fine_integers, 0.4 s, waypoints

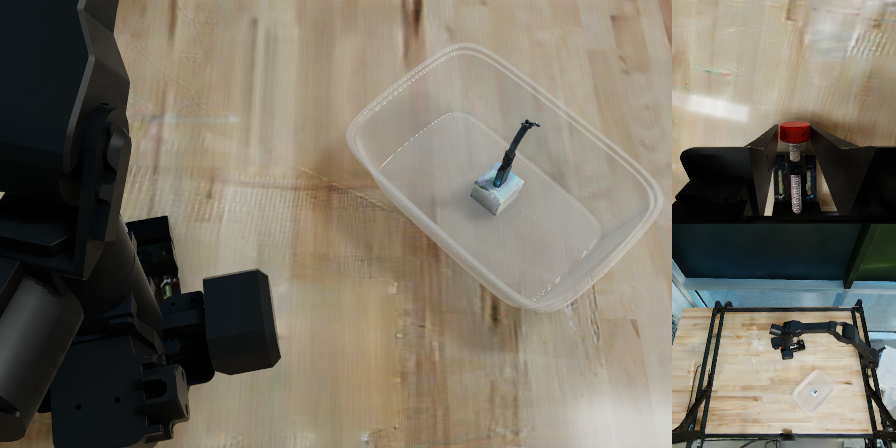R 489 -81 28, 23 9 -97, 18 -98 -5, 33. Camera 637 38 556, -47 1 -88, -1 100 1
48925,-8100,2823,-30340,-2711,-3738,3288

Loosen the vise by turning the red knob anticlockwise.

49022,-8303,2903,-27428,-1972,-2968,2816
